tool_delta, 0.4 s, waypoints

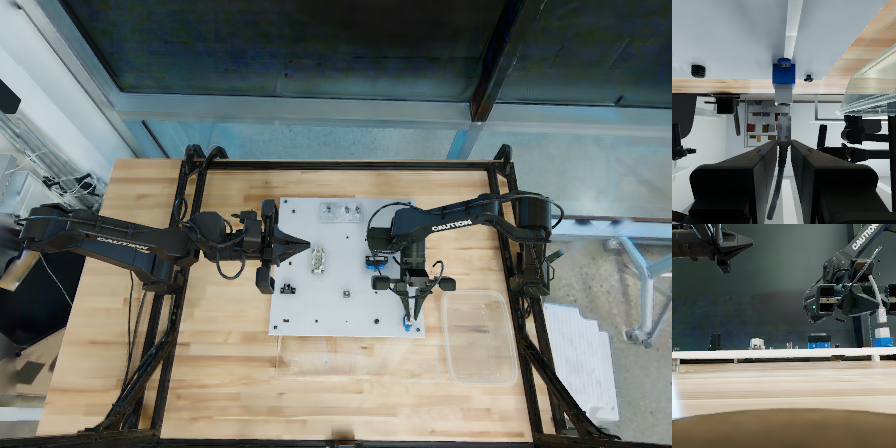R 171 930 205, -1 42 -91, 100 1 -1, 11. Camera 1031, 0 91 43, 100 0 0

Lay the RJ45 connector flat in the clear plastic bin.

R487573503500550499489
